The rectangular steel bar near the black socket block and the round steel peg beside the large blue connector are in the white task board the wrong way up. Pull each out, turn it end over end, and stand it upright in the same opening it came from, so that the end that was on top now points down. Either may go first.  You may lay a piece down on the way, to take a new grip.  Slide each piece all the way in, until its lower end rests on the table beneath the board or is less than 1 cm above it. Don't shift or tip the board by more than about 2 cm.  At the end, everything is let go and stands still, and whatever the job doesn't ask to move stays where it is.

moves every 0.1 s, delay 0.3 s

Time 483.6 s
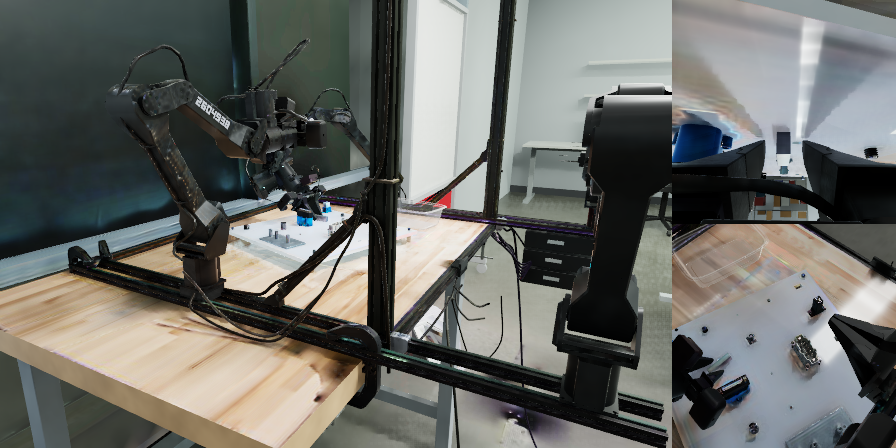C514 R490581589563567462553499585029

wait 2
R500501500500500500471
R500501500500500500471
R501501500500500500482
R501501501500500500490
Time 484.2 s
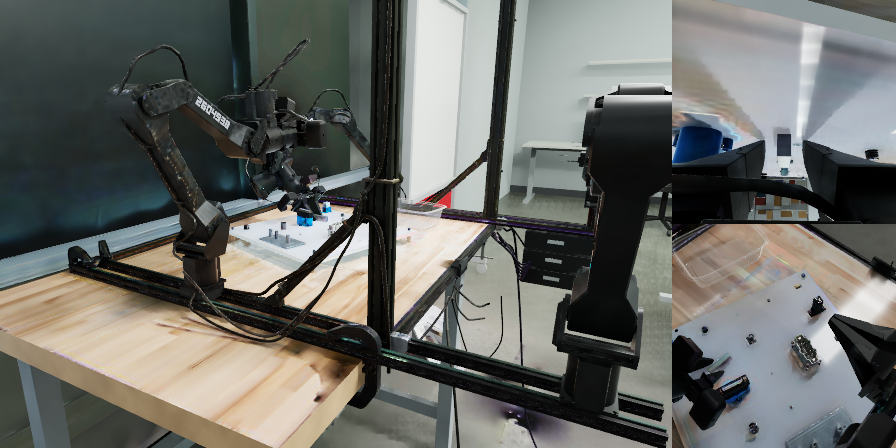C514 R490581589563567461553499585018

R500501501500500500490
R500501500500500500490
hold
hold
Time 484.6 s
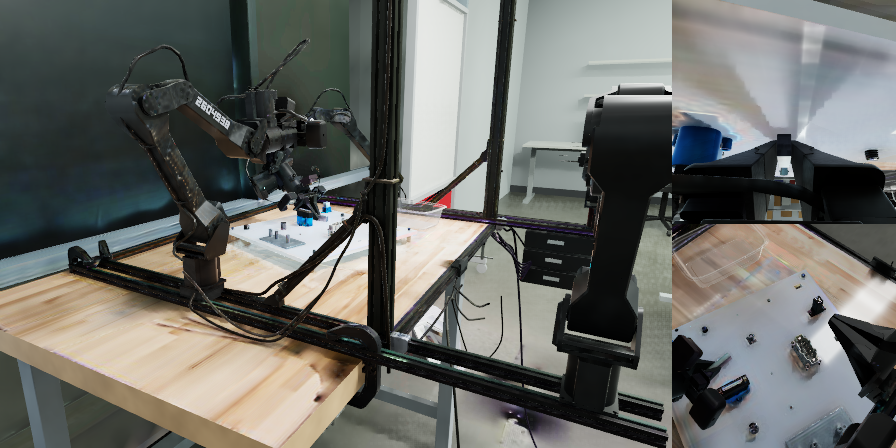C514 R490581589563567461553499585010

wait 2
R500496500
R501492500500500501490
R502487498506510500490
R505484497512519498490
R515483491519530492490
R525484486523536487490
R532485482524540483490
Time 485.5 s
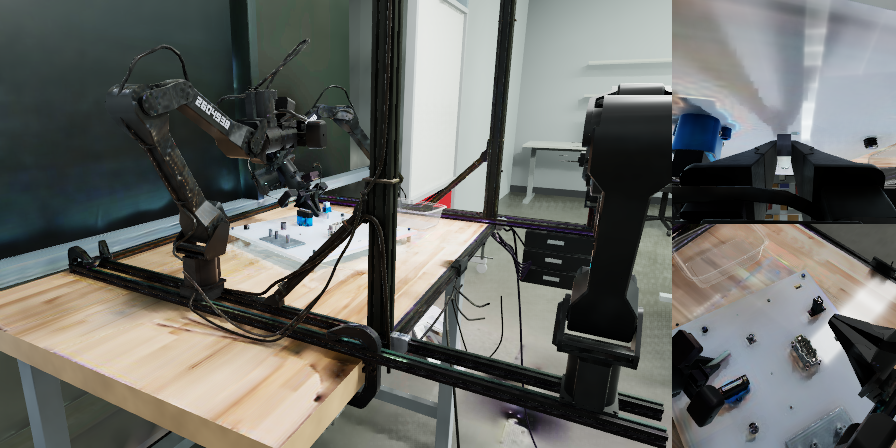C514 R491577588559570460563492577010

R536487481524541481490
R537489480524540480490
R538490479523539479490
R539491479522539479490
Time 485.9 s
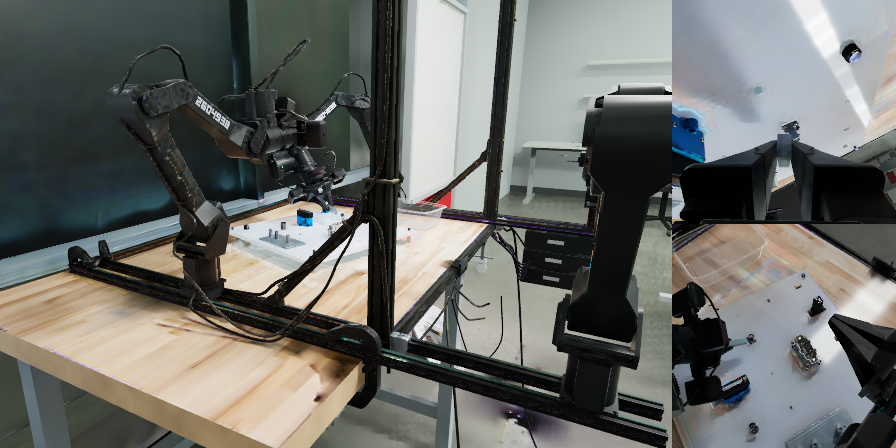C514 R506569579550574456586453520010

R539493479521540478490
R538494479521540477490
R539495479521540477490
R538496480522541476490
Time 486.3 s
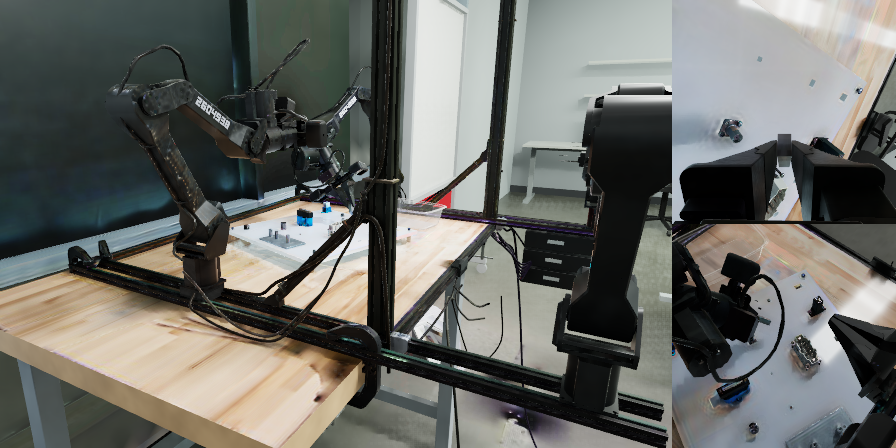C514 R519566571547575454568436465010

R538498480521541476490
R535500481523541474490
R533501482525541473490
R527502485527542473490
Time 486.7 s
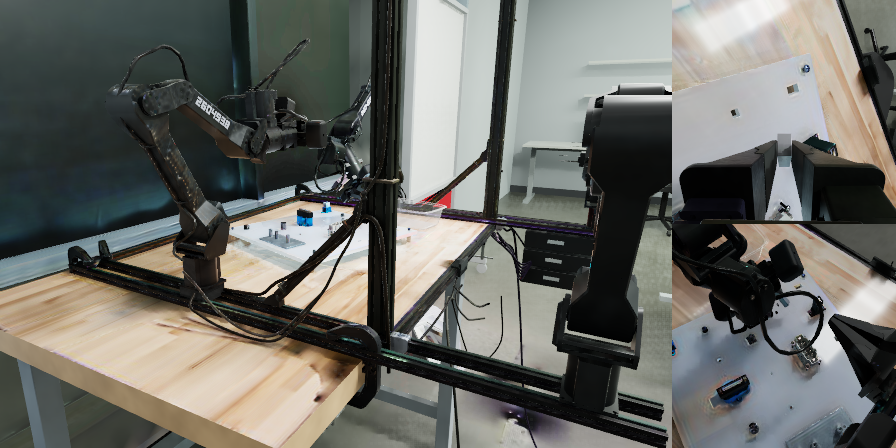C514 R533565561543576452514442420010

R524503488529541474490
R514504493527535478490
R505503497523529482490
R501503499515518489490
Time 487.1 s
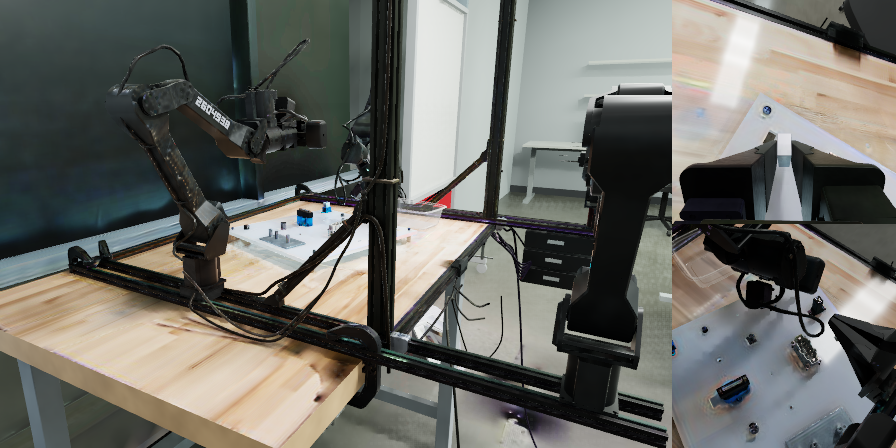C514 R543567555543579457449481416010

R500503499509511493490
R500502499503504497490
hold
hold
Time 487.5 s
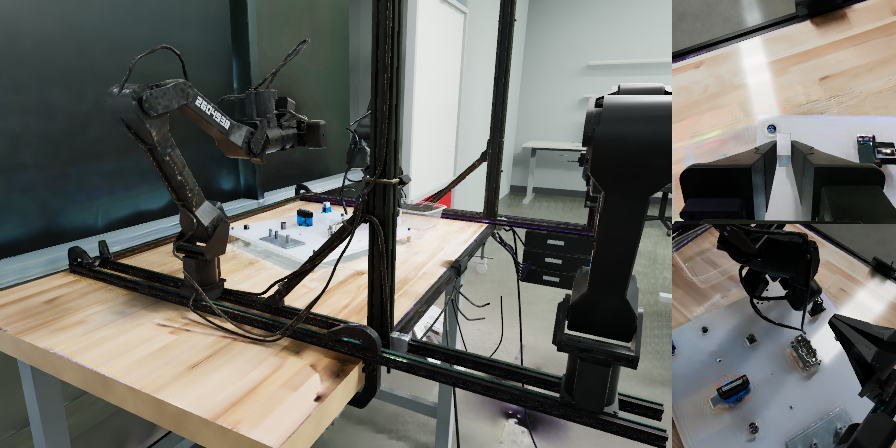C514 R544570554545582463427510433010

hold
R500498499
hold
R500503500
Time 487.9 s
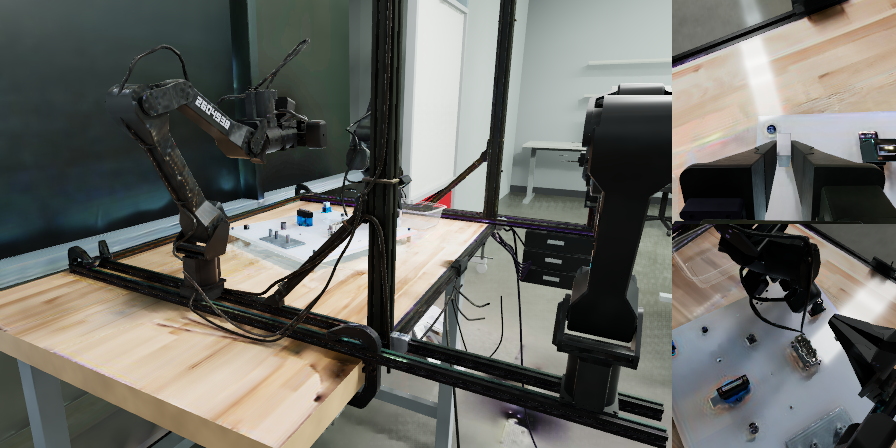C514 R544570554545581463426512434010

R499508500
R500510500
R500510500
R500507499
R500507500
R500504500
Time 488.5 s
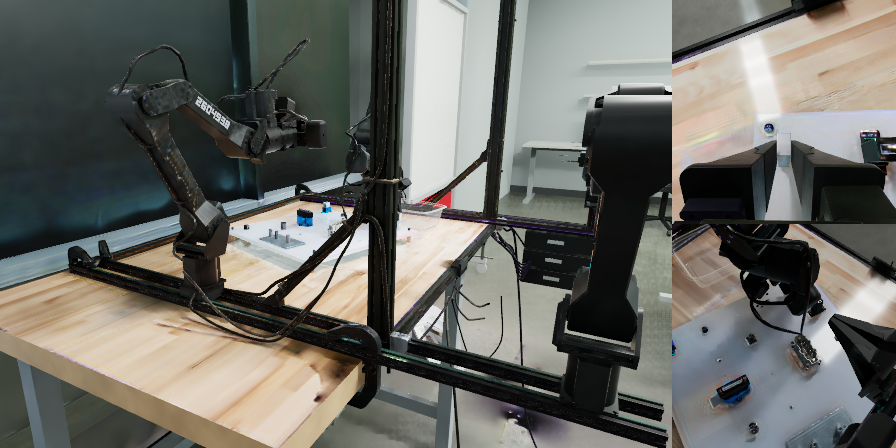C514 R543572554545581462426511434010

R500502499
R501502499
R500503499
R500501497
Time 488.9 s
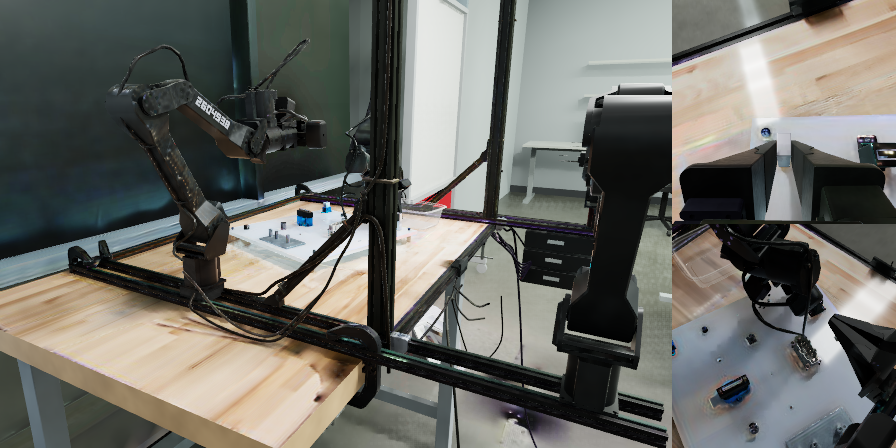C514 R544573553546580462426511434010

R501503498
R500504497
R500504497
R500502499497500501490
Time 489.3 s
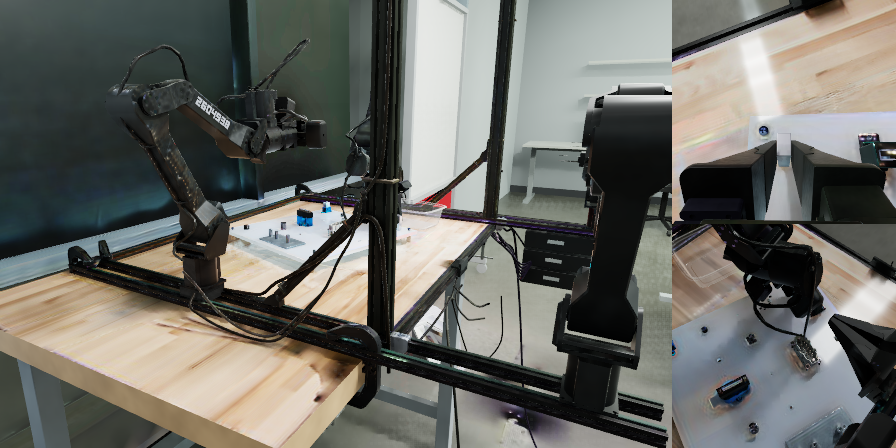C514 R544574553545581463426512434010

R500502501494500501490
R501503503493500501490
R501502503494500501490
R500502503494500502490
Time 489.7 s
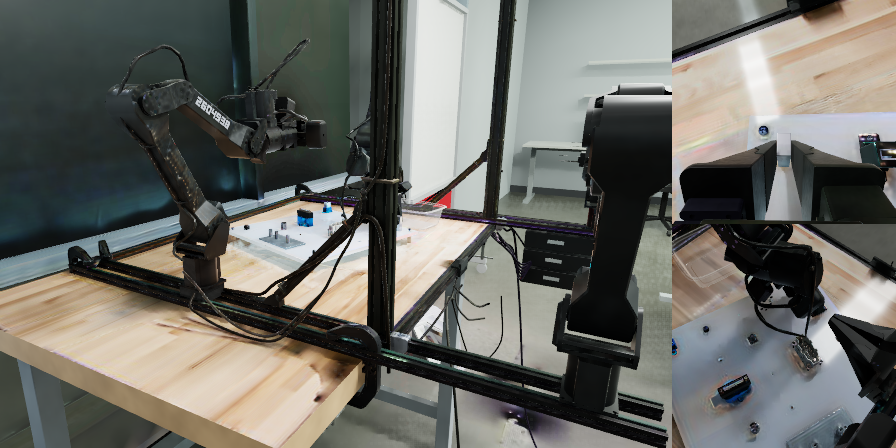C514 R544574552545580460425509434010

R500503504493500501490
R500505504493500501490
R500505504493500501490
R501504503497500501490
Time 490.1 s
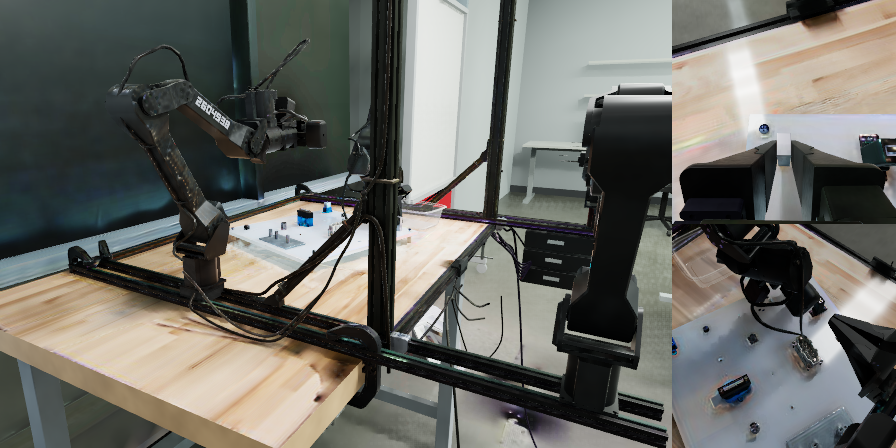C514 R544575553543576452425501433010

R500504502
R499504501
R500505502
R500500500
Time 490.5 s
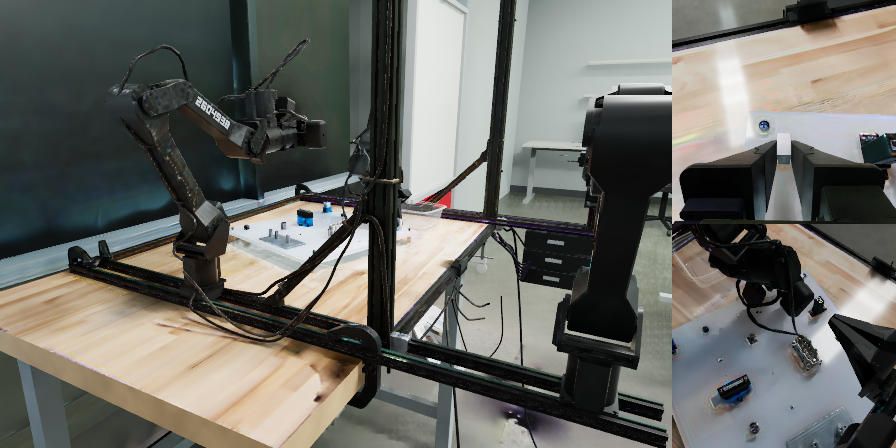C514 R544576554542574447426495433010

R500500500
hold
hold
hold
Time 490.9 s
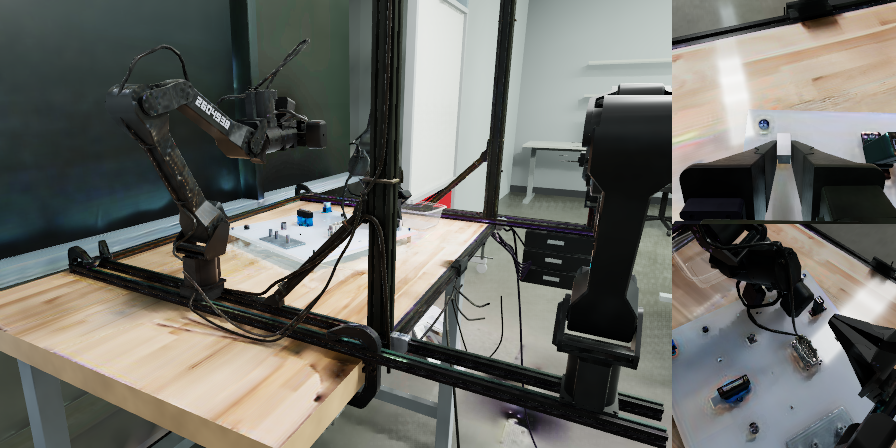C514 R544577554543574448426496433010

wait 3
R500502500
R500503500
R500503500
R500503500
hold
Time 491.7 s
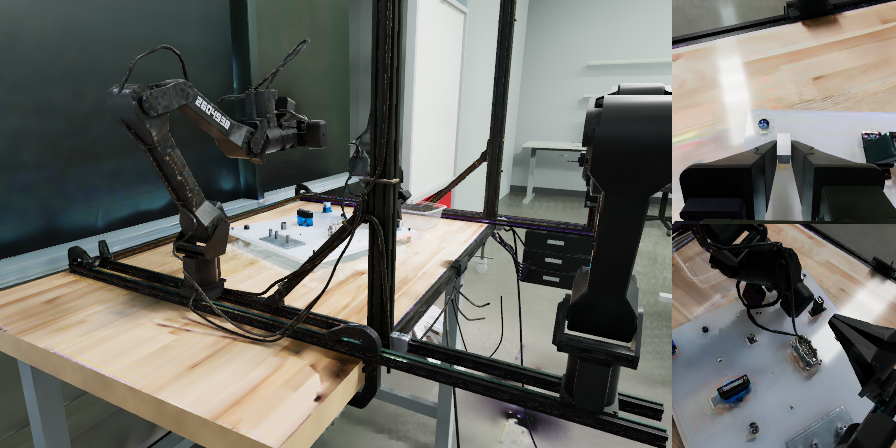C514 R544577554542574448426496433010

hold
hold
hold
R500499500499500500524
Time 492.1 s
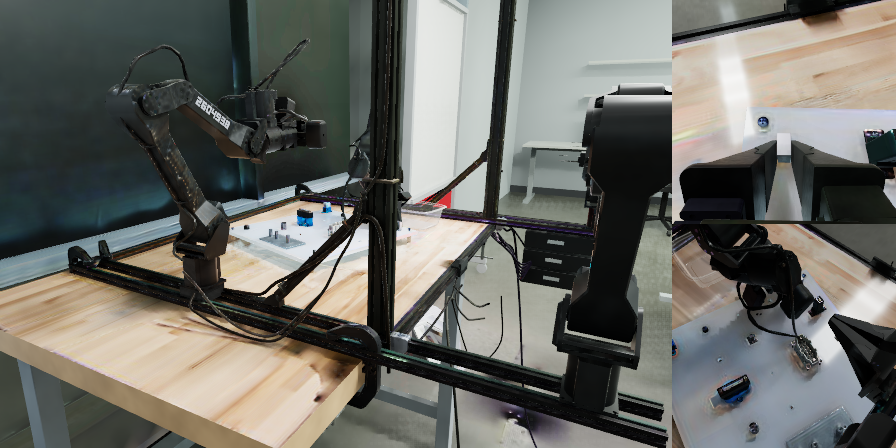C514 R544578554542574448426496433010

R500499500499500500524
R500499500500500500520
hold
hold
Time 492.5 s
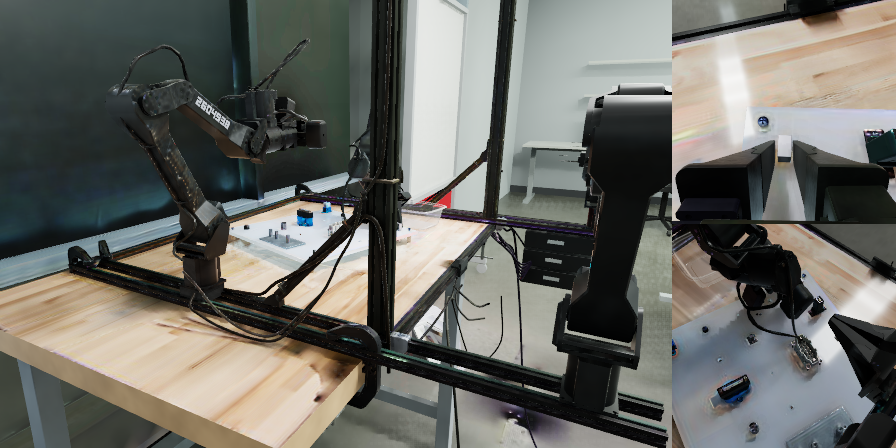C514 R544578554542574448425496433029

hold
hold
hold
hold
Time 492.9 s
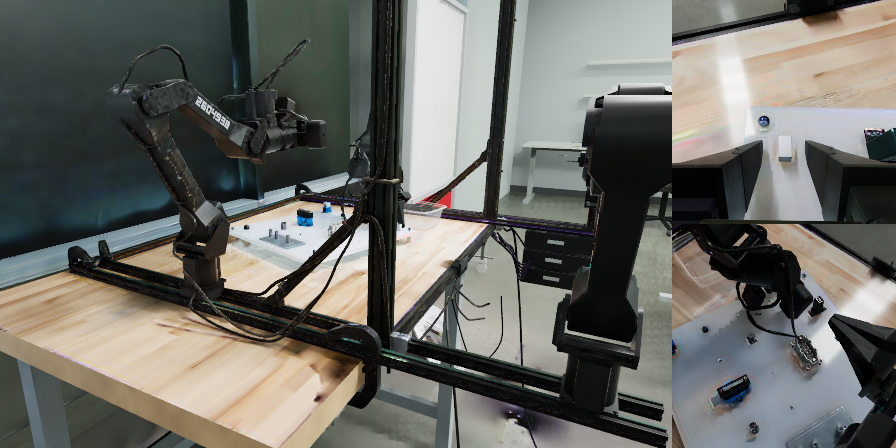C514 R544578554542574448425496433033

R500495500
R499489500
R498477500498498502500
R496467500497497503500
R481468501490485513500
R467473502483475522500
R457482503479468528500
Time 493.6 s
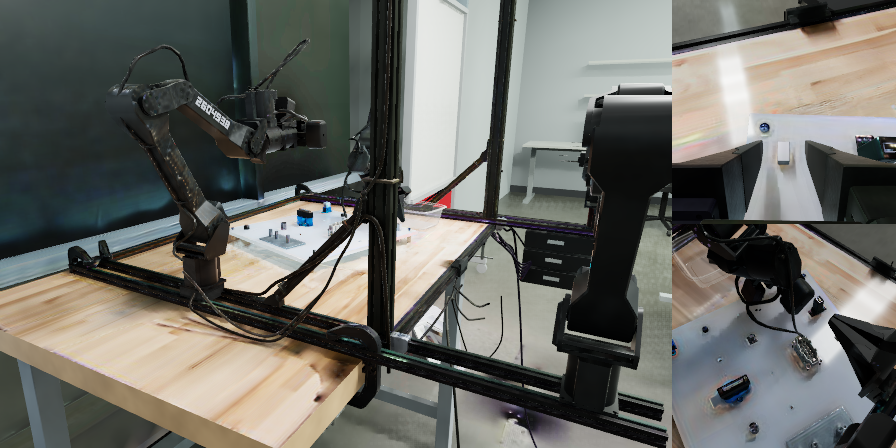C514 R543570554542574448427493432033

R453486503479468528500
R450492503480468528500
R449495503480468528500
R449498503481468528500
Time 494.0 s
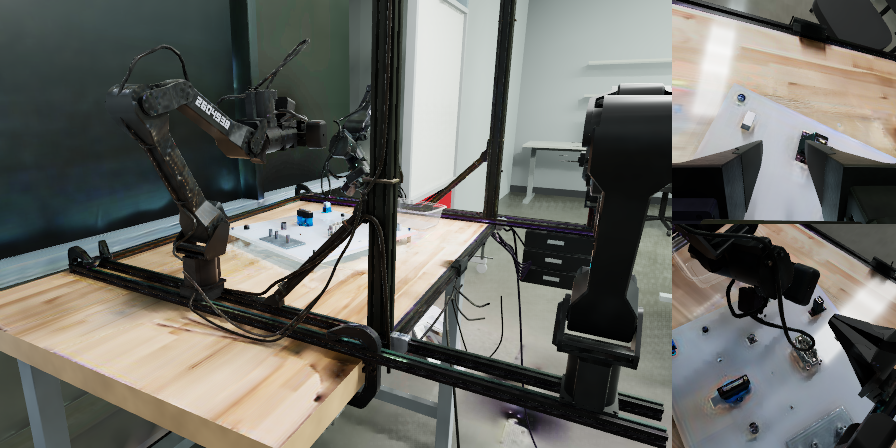C514 R529561554540573444467455417033

R449500503482468528500
R449502503482468528500
R450504503482468528500
R450506503483468528500
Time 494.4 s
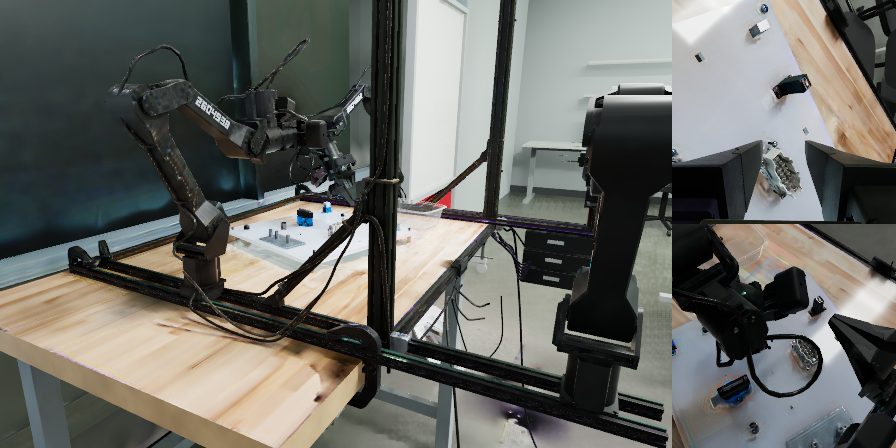C514 R510559556539572442524432431033

R450507502483468528500
R451509502483467529500
R453512502483466530500
R456514503483466531500
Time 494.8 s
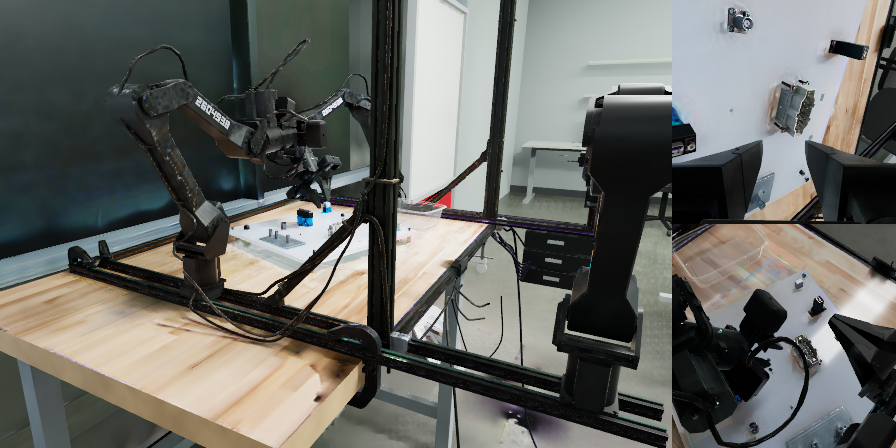C514 R491562558538571441572437471033

R459515502483466531500
R470512502485469528500
R482510501488473525500
R493510500493484515500
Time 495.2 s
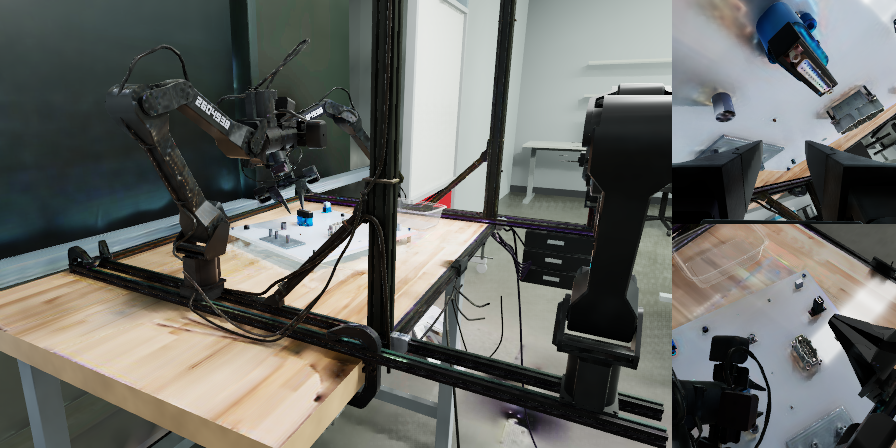C514 R473569561537572441593472524033

R497510500496492507500
R500508500
R500503500
hold
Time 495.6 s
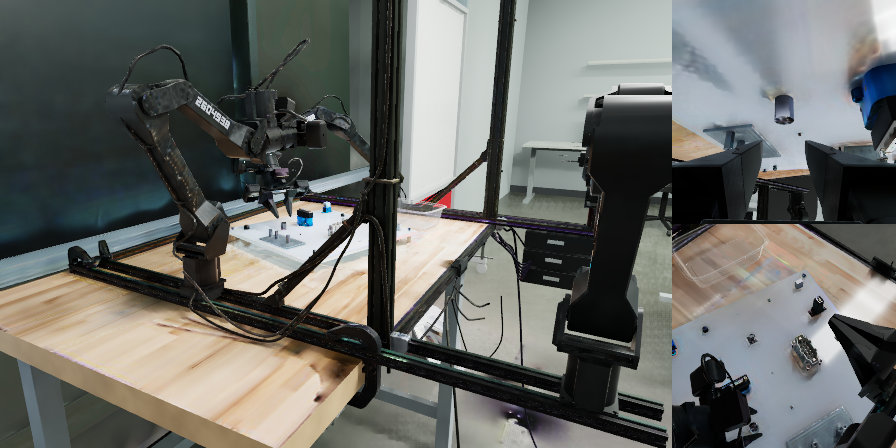C514 R468573562535573441587497549033

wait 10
R500504500
R500509500
R500513500
R500514499
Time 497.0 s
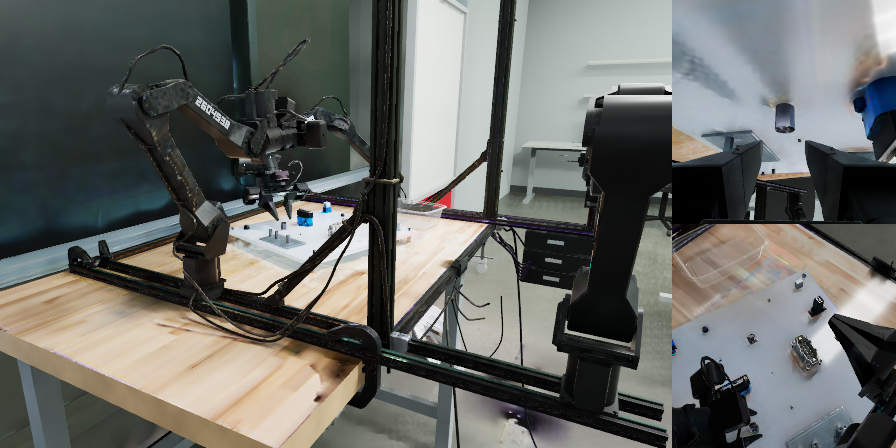C514 R468575562536573441586498550033

R500511500
R501507500
R501504500
hold
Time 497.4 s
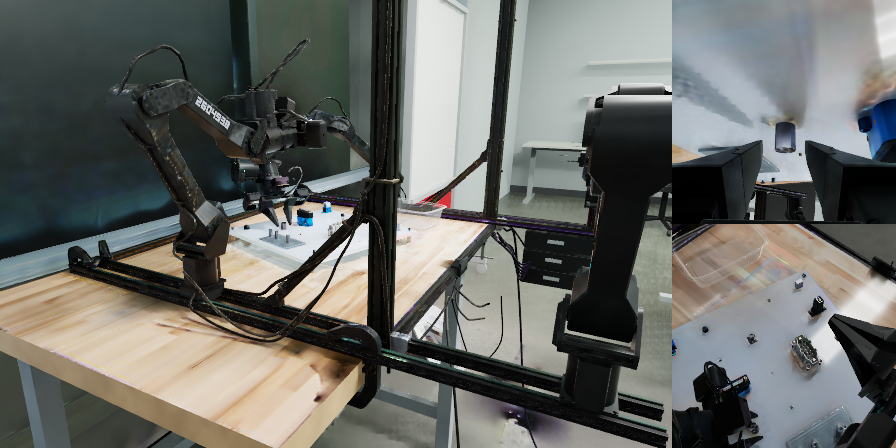C514 R468579562536573441586498550033

hold
hold
hold
R500500500500500500467
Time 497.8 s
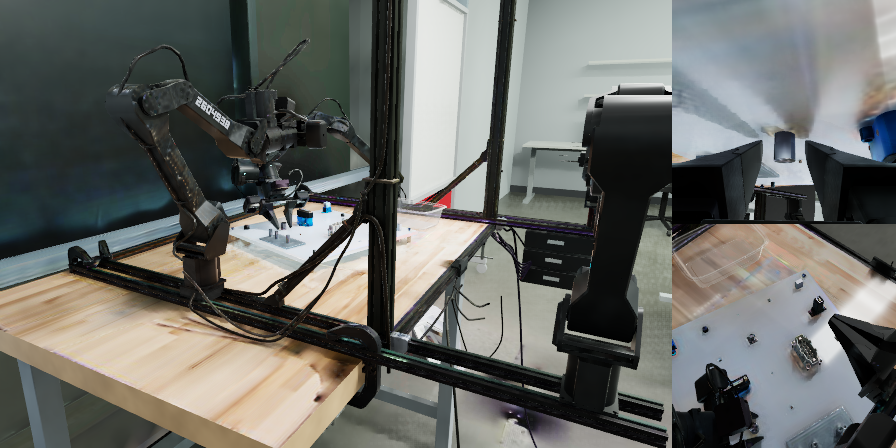C514 R468580562536573441586498550033

R500500500500500500467
R500500500500500500479
R500501500500500500484
R500501500500500500484
R500500501501500500484
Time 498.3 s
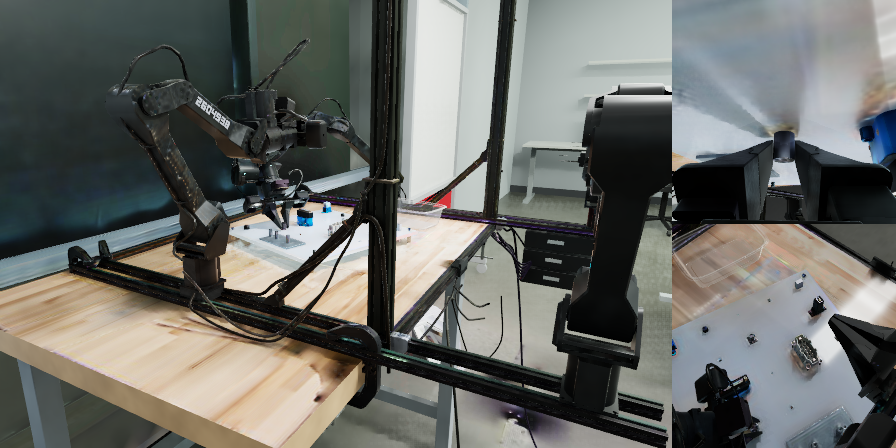C514 R468580562536573441586498550016

hold
hold
hold
hold
R501499500
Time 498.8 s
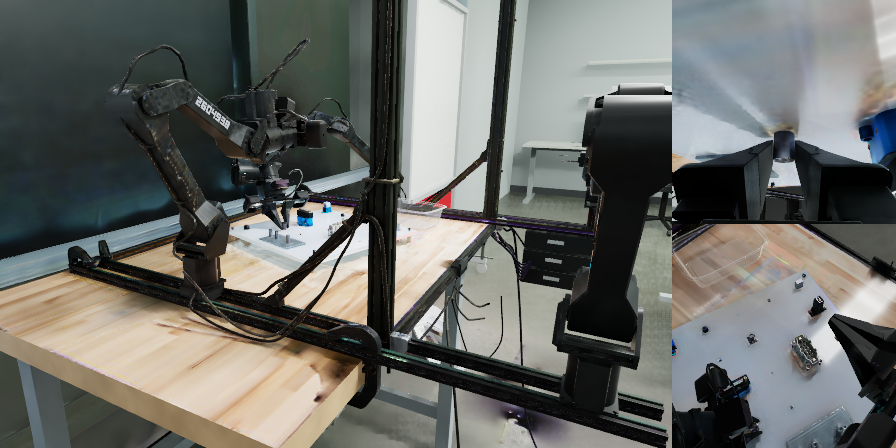C514 R468580562536573442586498550016

R501496500
R500488500
R499483500
R500481500503500502490
R501482501507500503490
R499485506513499510490
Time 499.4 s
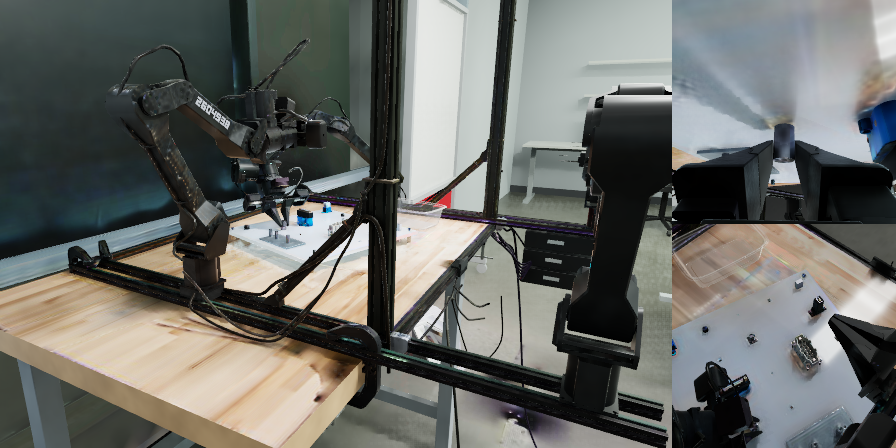C514 R468577562536573442586498551016

R496491513519499516490
R496493527523499519490
R497492538525499519490
R504493544527498518490
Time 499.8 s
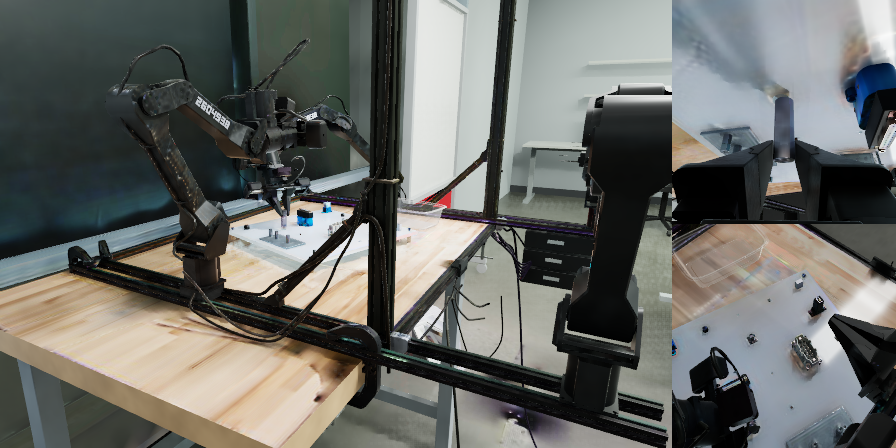C514 R467571564527586456586500552016

R508494543528498518490
R520498535528497518490
R526501530527497519490
R536505517525495520490
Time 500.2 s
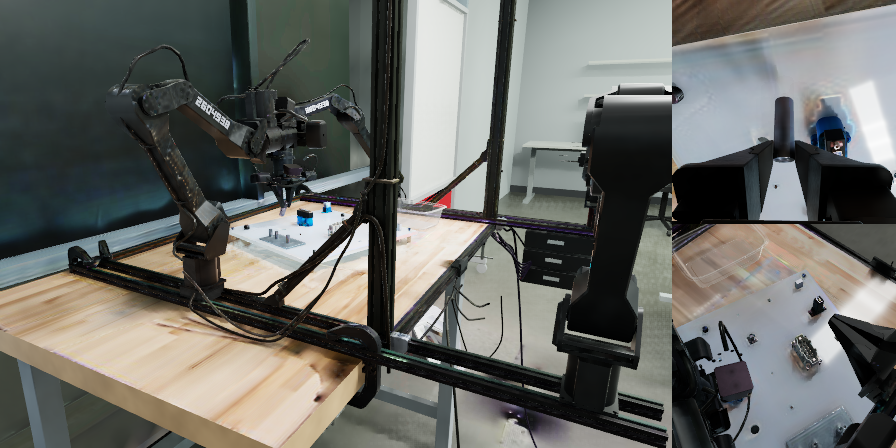C514 R469568580504600491583501556016

R540506509523494521490
R538511503523492519490
R534514499524491517490
R519516499522491514490
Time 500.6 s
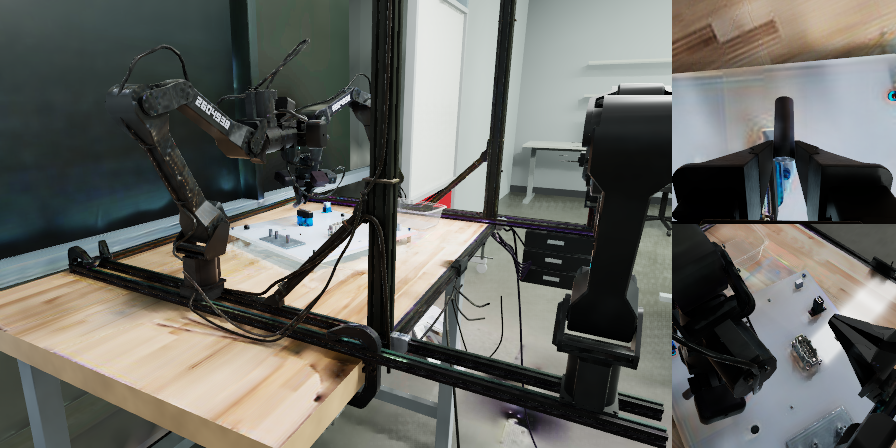C514 R482568587476594525578503563016

R508516500520492512490
R500514501512495507490
R499512500505498503490
R500506500
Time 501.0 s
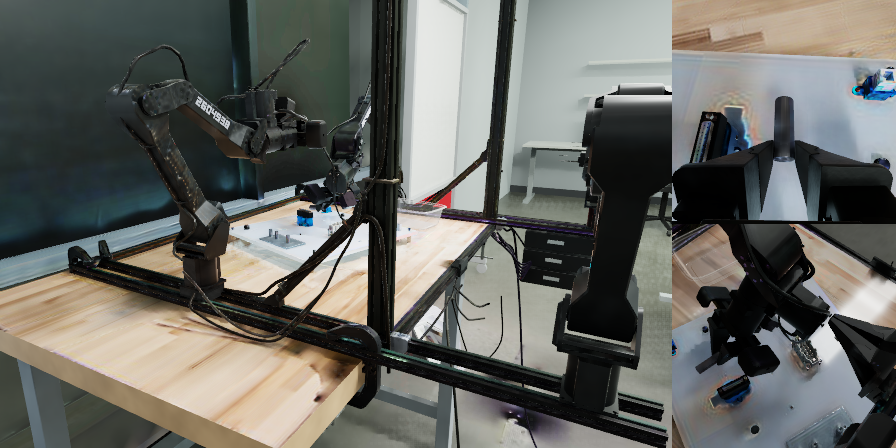C514 R491574587454575547568497573016

R500502501
hold
hold
hold
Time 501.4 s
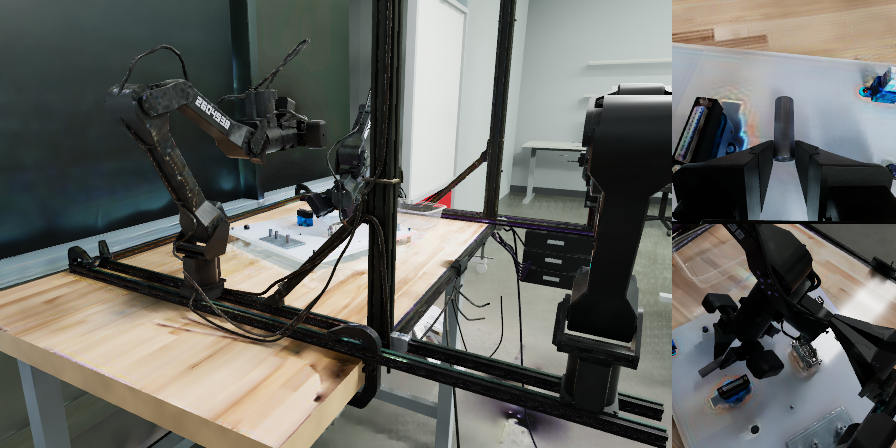C514 R491577587451572549567495574016

R499502500
R499504501
R500506500
R500506500
R500506499
R500506500
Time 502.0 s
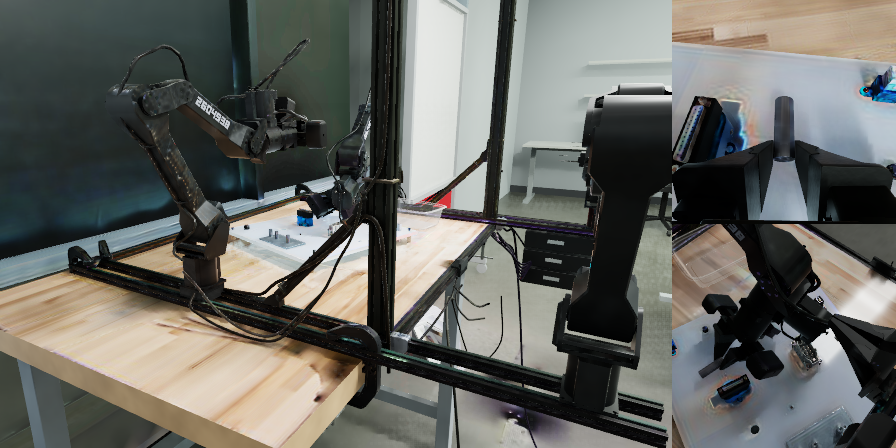C514 R491578587451572549567496574016

R500500500
R500500500
hold
hold
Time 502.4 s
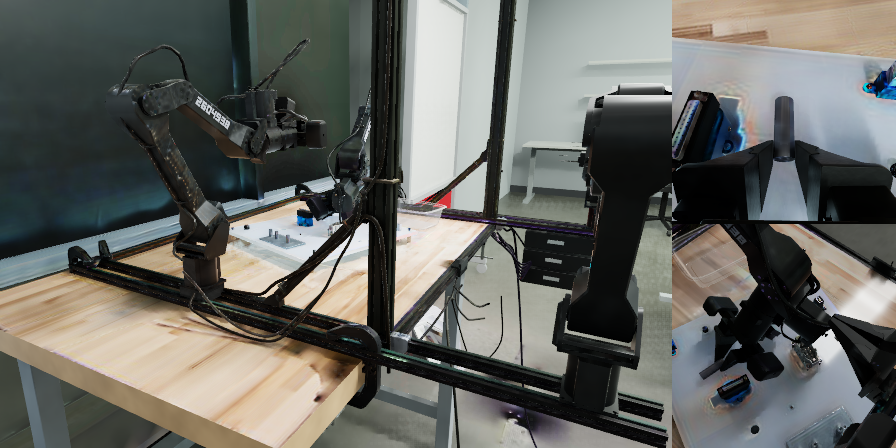C514 R491579587450572549567496574016

hold
R500501500500500500518
R500501500500500500518
R500501501500500500516
hold
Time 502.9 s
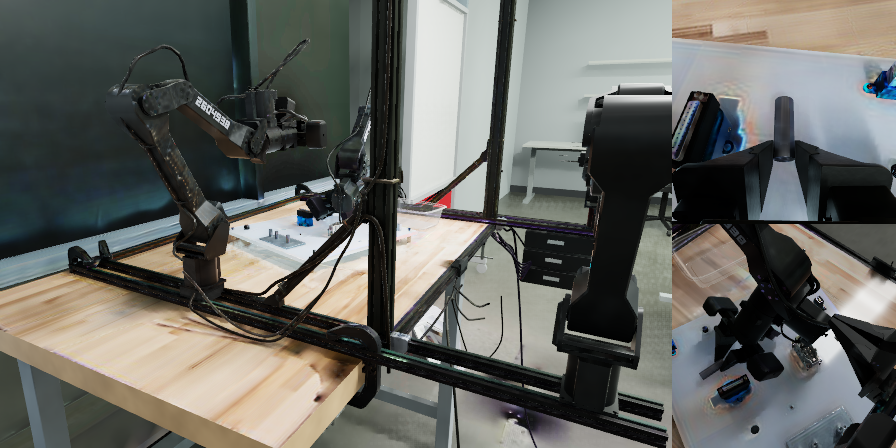C514 R491579587450572549567496574017

hold
hold
hold
hold
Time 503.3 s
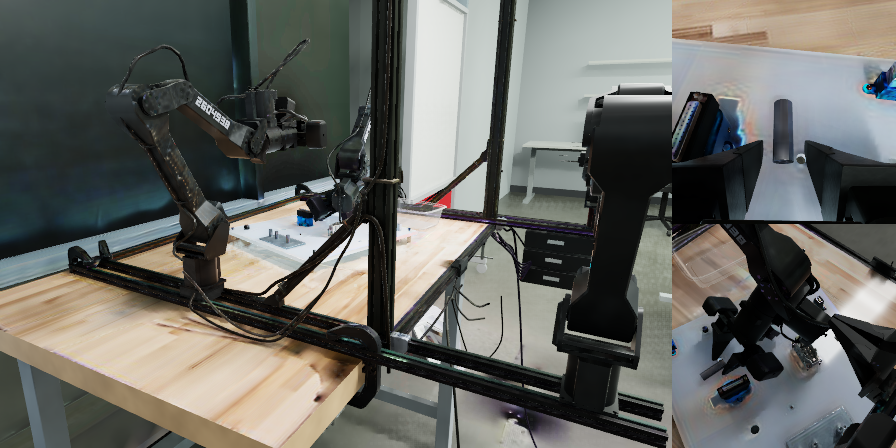C514 R491579587450572549567496574032

hold
R501498500498503499500
R501495500496506499500
R501491499489515499500
R501487500483522499500
R501487502476533498500
R503489503471540498500
R503493506471548496500
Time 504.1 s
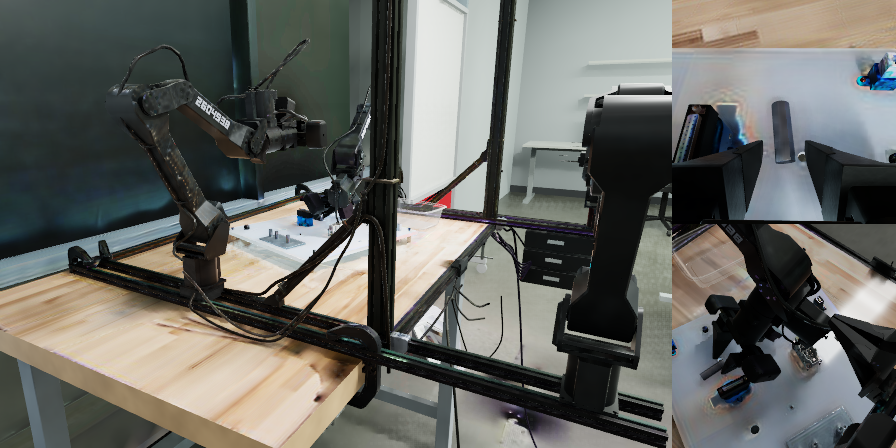C514 R491577587460579547580504560032

R503496508474551494500
R501499509479552491500
R500501508482553489500
R499502506486554487500
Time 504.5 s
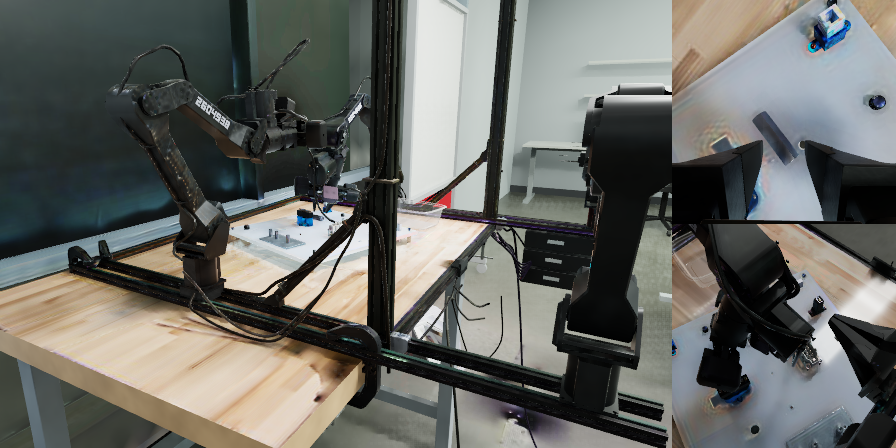C514 R493574588489595530599512497032

R497500504487555485500
R494500502490555483500
R493501500491554482500
R493501498495553479500
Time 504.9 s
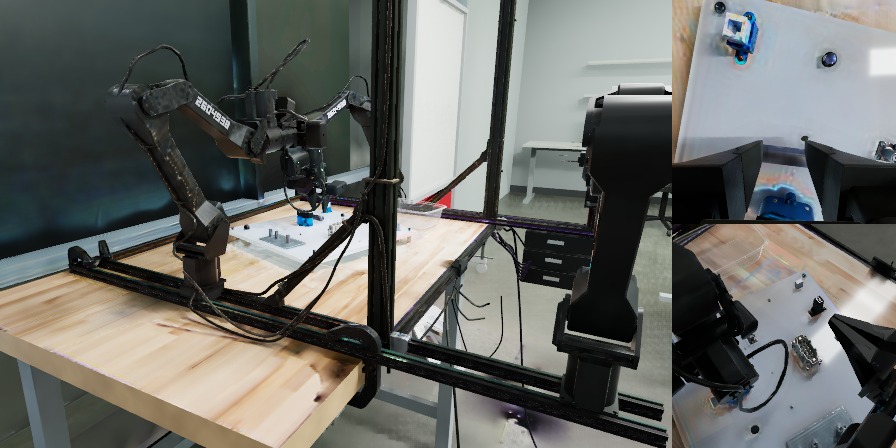C514 R492574589520598507570491429032

R492501497496551475500
R492502497499548472500
R495501497502546469500
R498502497503537472500
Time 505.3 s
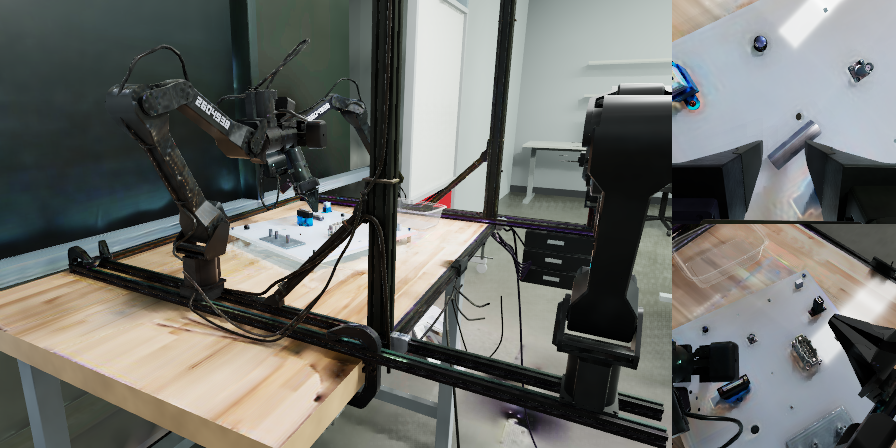C514 R487574587540589477498476403032

R500503498503530476500
R501503499501519485500
R501502499500512491500
R500501499500505497500
